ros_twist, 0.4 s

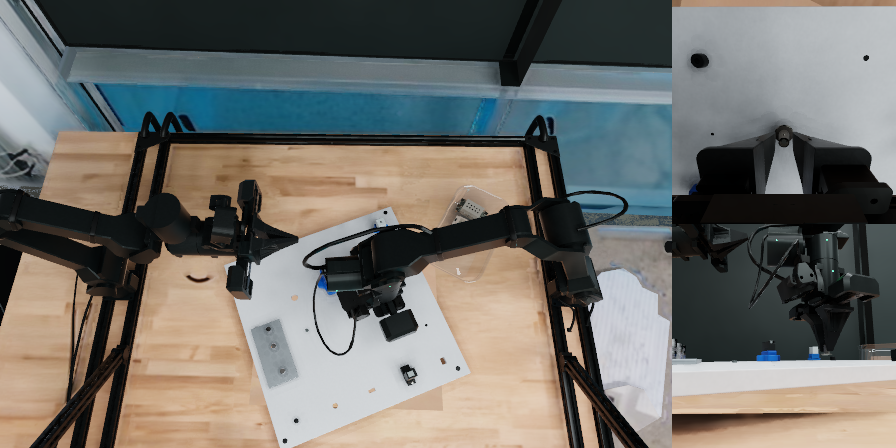R 383 38 58, 0 0 -100, -38 92 0, 15. Camera 456 314 1014, 2 -42 -91, -100 -3 -1

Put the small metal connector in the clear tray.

twist: {linear: {x: 0.002, y: -0.001, z: 0.092}, angular: {x: 0.00, y: -0.01, z: 0.00}}
gripper: {position: 0.000}
